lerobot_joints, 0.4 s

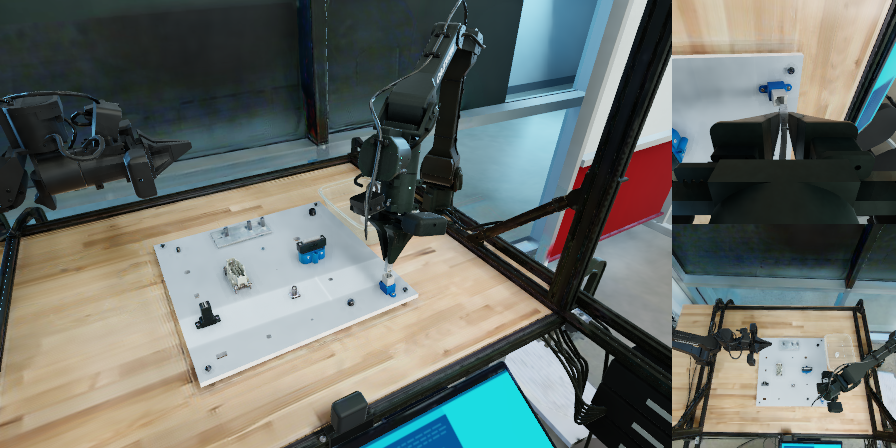R joints 33 89 61 -44 -4 32, 275 195 100, 23 24 -94, -6 97 23, 8. Camera 633 670 536, -40 -75 -53, -88 47 0
{"j1.pos": 33.2, "j2.pos": 88.7, "j3.pos": 61.4, "j4.pos": -43.7, "j5.pos": -4.0, "j6.pos": 31.7, "grip.pos": 10}

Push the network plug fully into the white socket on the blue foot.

{"j1.pos": 33.2, "j2.pos": 89.8, "j3.pos": 59.4, "j4.pos": -41.1, "j5.pos": -4.2, "j6.pos": 31.8, "grip.pos": 0}
